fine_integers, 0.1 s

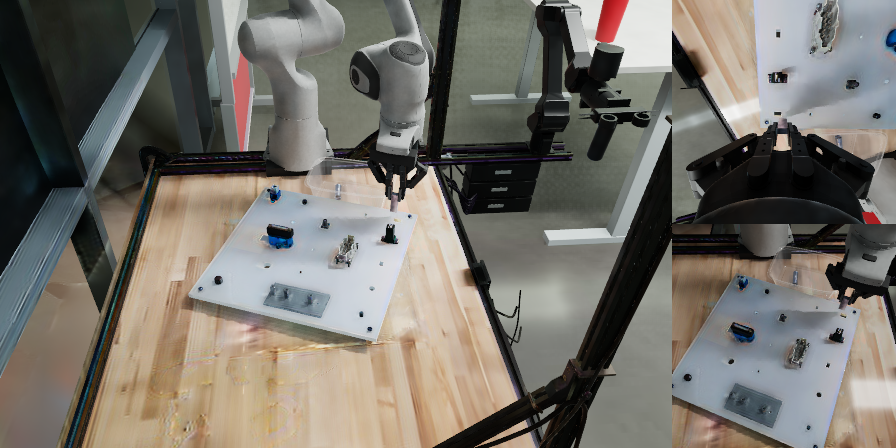R 294 212 108, -6 0 -100, -35 -94 2, 16. Camera 1304 16 845, -78 5 -63, 7 100 0
29373,21217,10845,30835,-5620,-877,1552

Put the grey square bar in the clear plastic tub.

24515,17995,14167,31070,-3434,-5533,0
